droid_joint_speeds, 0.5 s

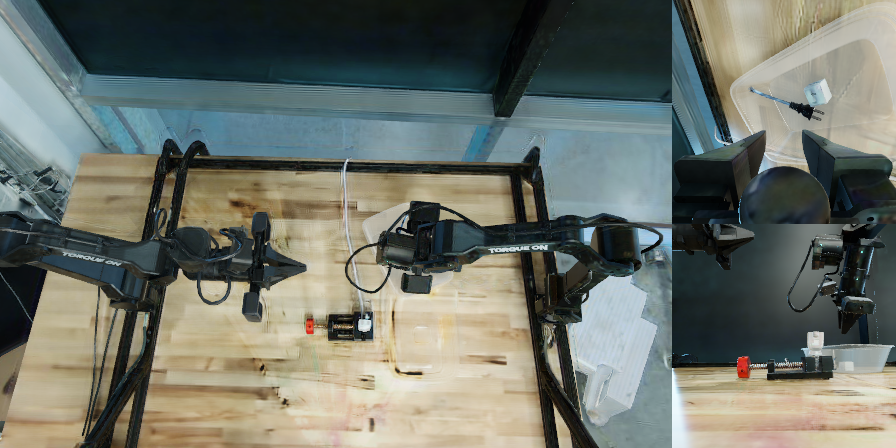R joints -6 96 66 -50 29 -6, 315 -119 116, 9 -50 -86, 7 87 -49, 34. Camera 473 269 1082, 1 -40 -91, -100 -3 0

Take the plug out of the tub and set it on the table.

[-0.01, 0.00, 0.01, -0.01, 0.00, 2.04, 0.57]
